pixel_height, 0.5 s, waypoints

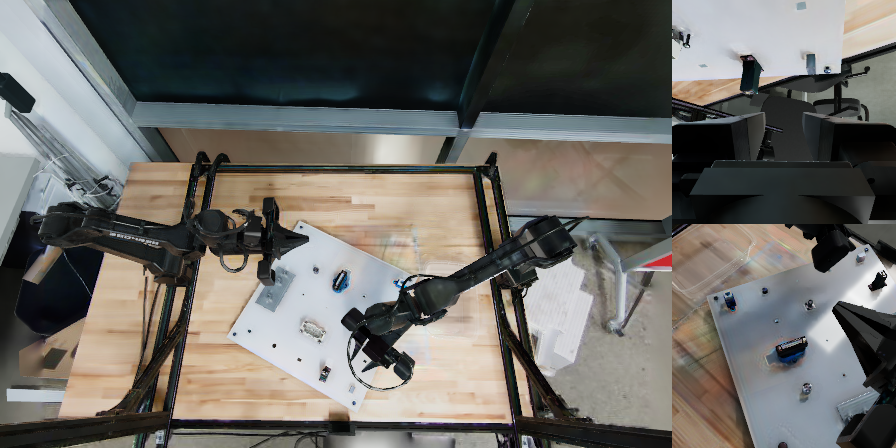R 51 912 69, -55 64 -54, 74 7 -67, 30. Camera 1037, 0 91 42, 100 0 0

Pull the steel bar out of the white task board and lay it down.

R355387085506470486499
